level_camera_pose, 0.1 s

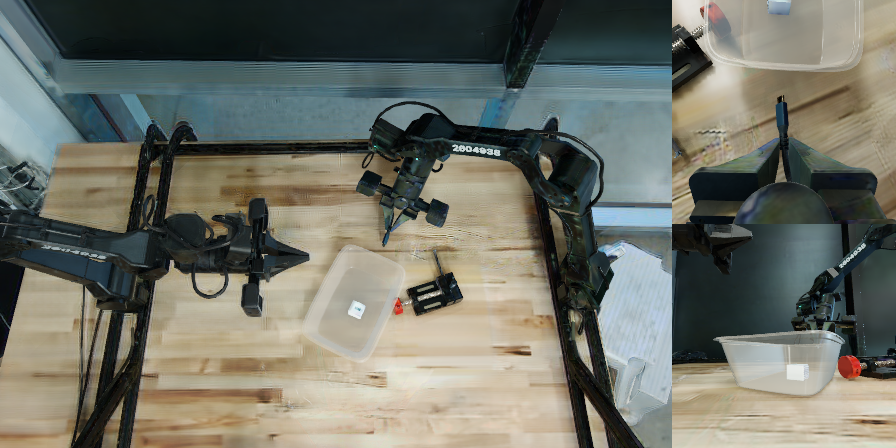R 98 979 432, -29 84 -46, -91 -9 41, 8. Camera 1043, -2 91 41, 100 2 0
R525745358471584454409491541008

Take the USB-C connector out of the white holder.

R525752359472582450413500550000
